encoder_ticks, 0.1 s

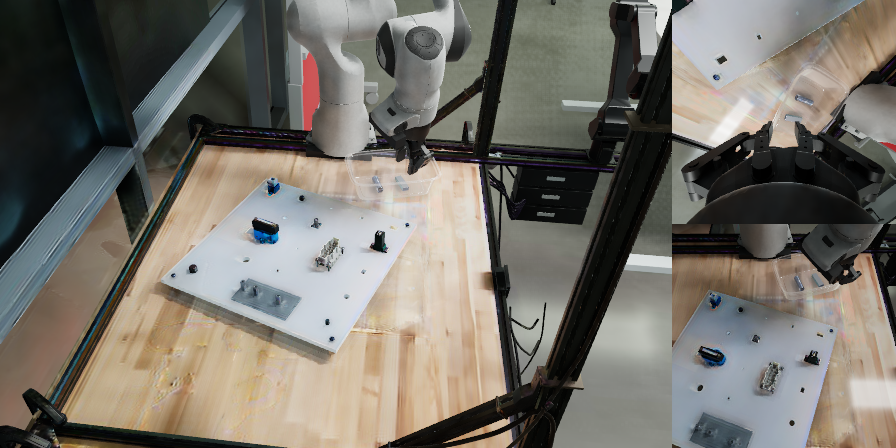R joints 22 -15 12 -164 15 133 26, 226 172 118, -29 -3 -96, -73 -64 24, 36. Camera 1344 152 843, -77 -9 -63, -12 99 0
2297,1879,2183,182,2214,3564,2349,36

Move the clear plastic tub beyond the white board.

2249,1883,2222,182,2186,3585,2584,36
